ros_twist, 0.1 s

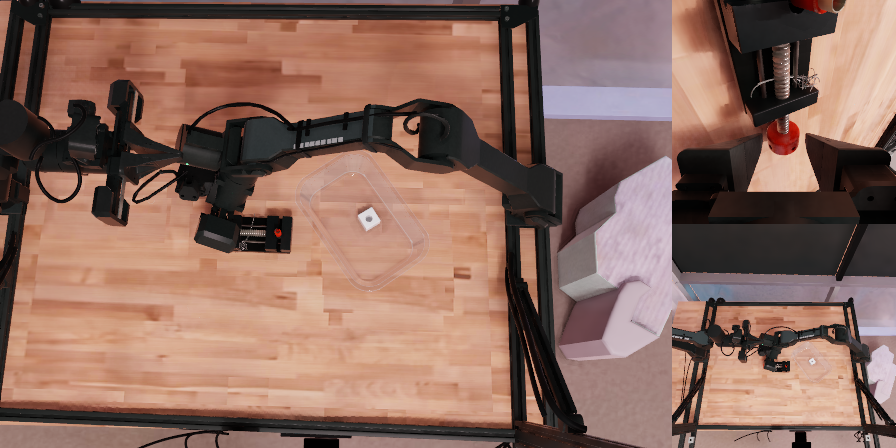R 534 48 28, 42 43 -80, 4 87 49, 42. Camera 319 288 1104, 1 -23 -97, -100 -3 0

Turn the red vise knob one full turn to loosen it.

twist: {linear: {x: 0.004, y: 0.018, z: -0.014}, angular: {x: -1.76, y: 0.08, z: -0.07}}
gripper: {position: 0.043}
